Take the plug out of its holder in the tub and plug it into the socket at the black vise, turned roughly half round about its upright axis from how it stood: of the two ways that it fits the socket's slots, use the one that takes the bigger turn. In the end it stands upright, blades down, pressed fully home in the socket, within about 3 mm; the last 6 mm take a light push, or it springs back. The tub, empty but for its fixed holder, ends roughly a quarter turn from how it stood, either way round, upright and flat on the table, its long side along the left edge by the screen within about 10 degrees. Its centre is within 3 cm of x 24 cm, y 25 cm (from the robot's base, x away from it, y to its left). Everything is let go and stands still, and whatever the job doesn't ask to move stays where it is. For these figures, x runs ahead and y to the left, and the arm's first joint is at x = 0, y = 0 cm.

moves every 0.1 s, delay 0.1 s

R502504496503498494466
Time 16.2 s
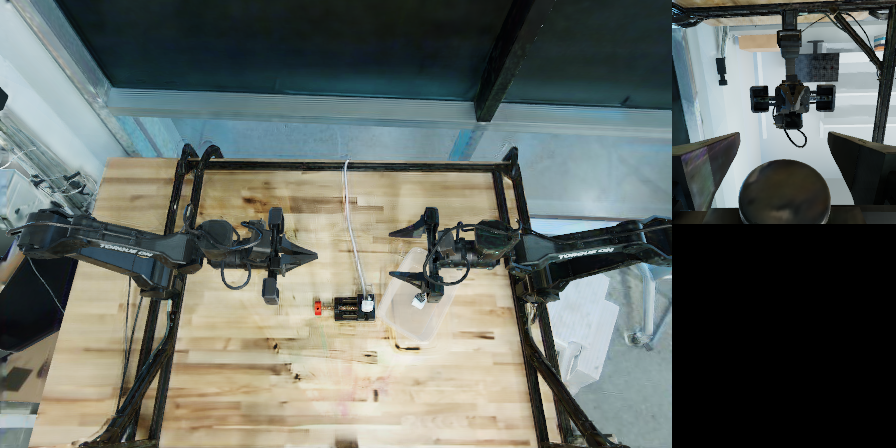C565 R529695324401509505495497400080

R504507492505497489466
R507511489507496485478
R509515486508495483500
R509518486509495482500
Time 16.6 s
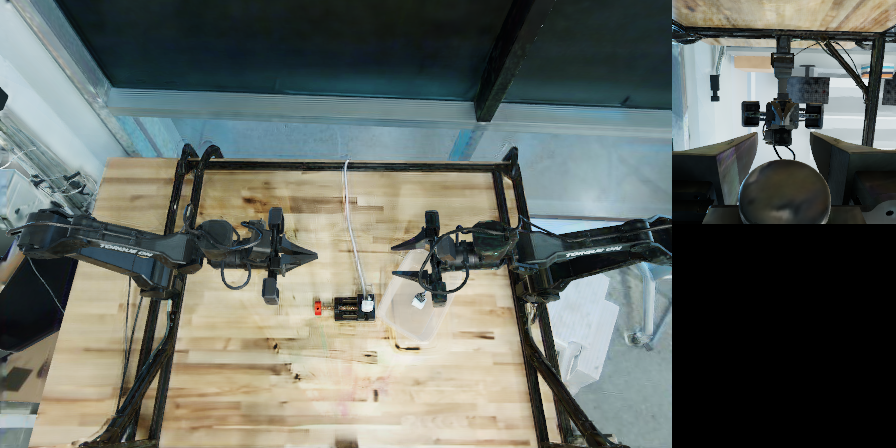C565 R531698320403525501500505400047

R509519487509495481500
R510518488508495482500
R510519488508495482500
R510520490509495482500
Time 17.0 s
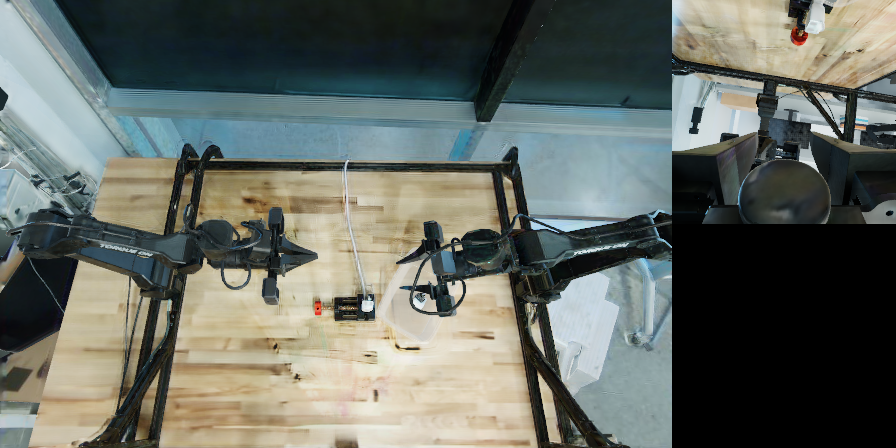C565 R535705315413549498510515402047

R510520490509495481500
R510521491509495481500
R510521492509495482500
R510522493509495482500
